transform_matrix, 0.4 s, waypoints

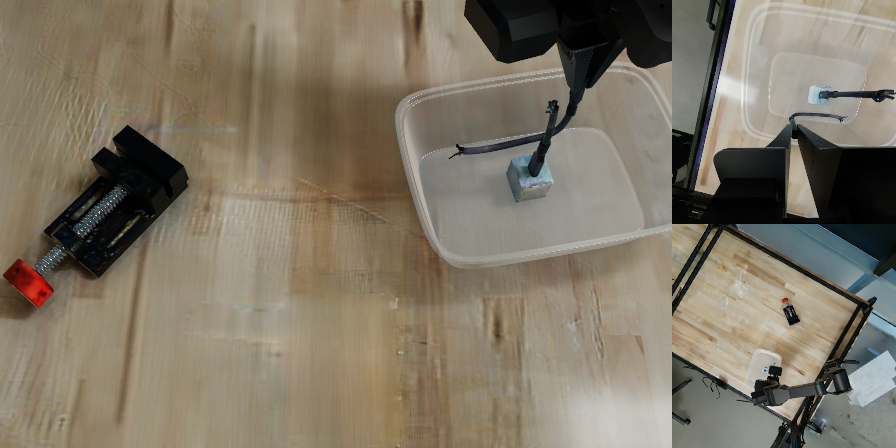R 238 225 74, 19 4 -98, 33 -95 2, 5. Camera 615 33 552, -46 1 -89, 0 100 2
matrix: 0.927 0.326 0.187 0.238 0.325 -0.945 0.040 0.225 0.190 0.024 -0.981 0.074; gripper: 0.005

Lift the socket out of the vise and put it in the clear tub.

matrix: 0.926 0.328 0.186 0.239 0.326 -0.944 0.041 0.226 0.189 0.023 -0.982 0.064; gripper: 0.020
